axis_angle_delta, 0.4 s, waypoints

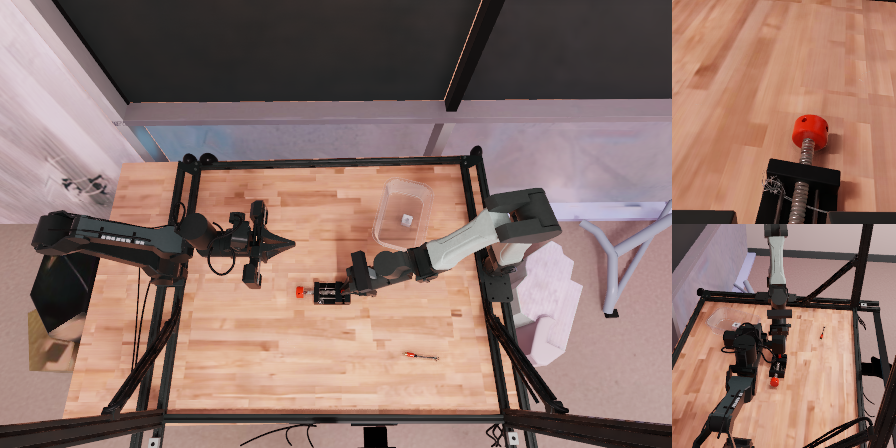R 421 70 50, 87 14 -47, 16 -99 0, 8. Camera 452 314 1067, -1 -39 -92, -100 1 0

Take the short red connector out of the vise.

position: 0.0 0.1 2.9; rotation: 0.92 0.40 0.00 0.5; gripper: 0.0
